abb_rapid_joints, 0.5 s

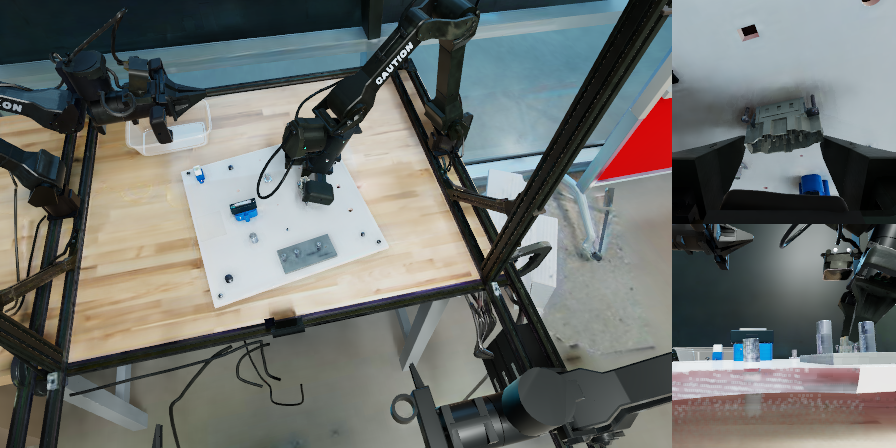R joints 17 99 59 -28 11 23, 366 77 63, 40 -7 -91, 15 99 -1, 63. Camera 440 708 838, -13 -55 -83, -97 22 0
MoveAbsJ [16.7,99.5,58.8,-28.2,10.6,23.1], vmax, fine, tool0;
g_MoveTo 63.3;

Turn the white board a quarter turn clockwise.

MoveAbsJ [16.6,99.6,59.3,-28.4,10.6,23.3], vmax, fine, tool0;
g_MoveTo 79.8;
